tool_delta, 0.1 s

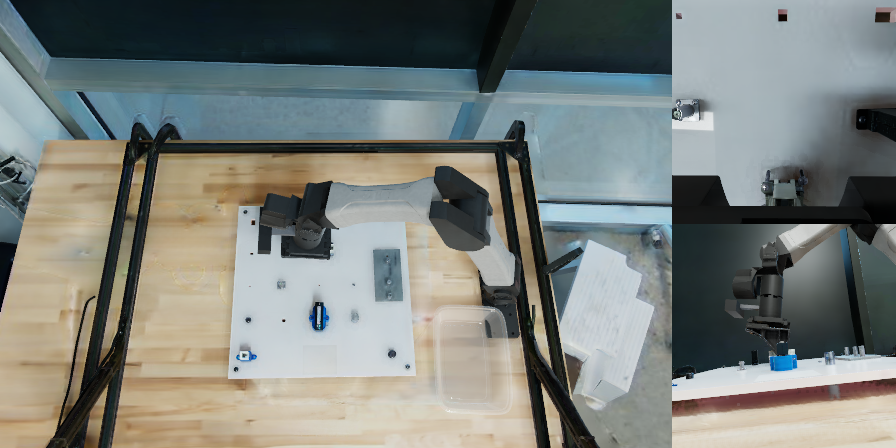R -22 1038 380, -16 99 3, -1 -3 100, 27. Camera 1086, 1 92 39, 100 -1 0

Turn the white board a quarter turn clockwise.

R503501494500503500473
